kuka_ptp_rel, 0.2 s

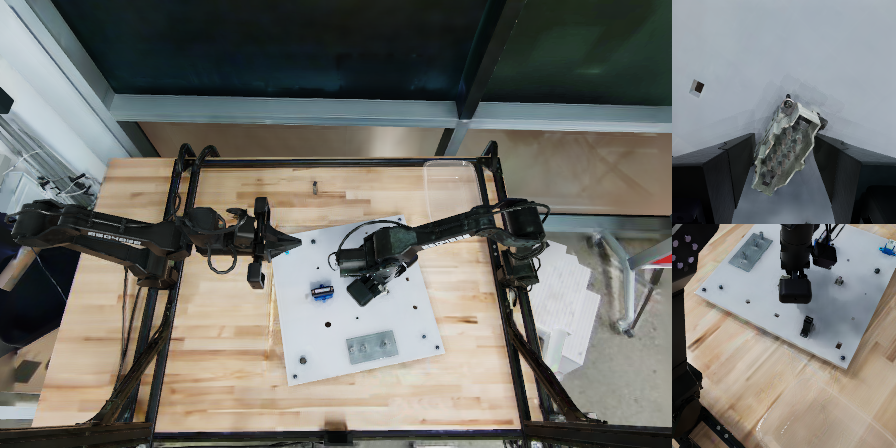R joints 4 111 80 -60 0 54, 347 25 49, -4 -1 -100, 76 65 -3, 42. Camera 466 316 1010, 0 -43 -90, -100 0 0

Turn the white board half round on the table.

PTP_REL {A1 -1.88, A2 0.64, A3 1.01, A4 -0.59, A5 0.02, A6 -9.86}
GRIP(0.0)
